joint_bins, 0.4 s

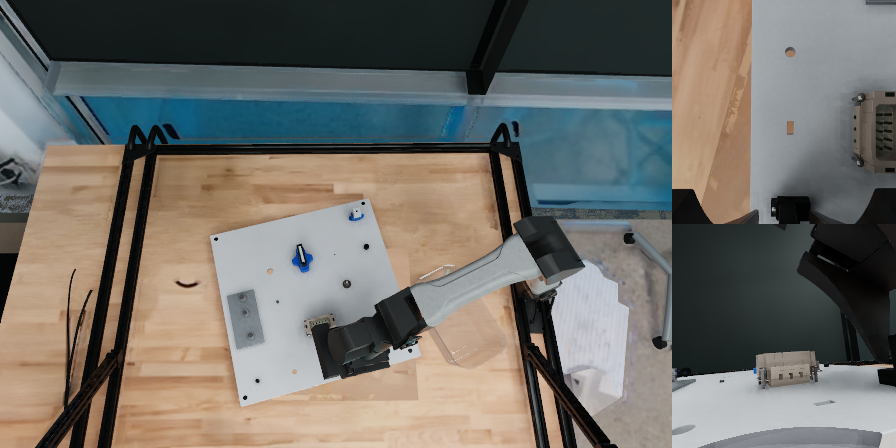R joints 21 110 84 -44 1 6, 373 146 60, 33 10 -94, 26 -96 -1, 43. Camera 452 307 1060, -2 -41 -91, -100 1 2

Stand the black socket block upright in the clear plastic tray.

128 129 129 128 128 129 0
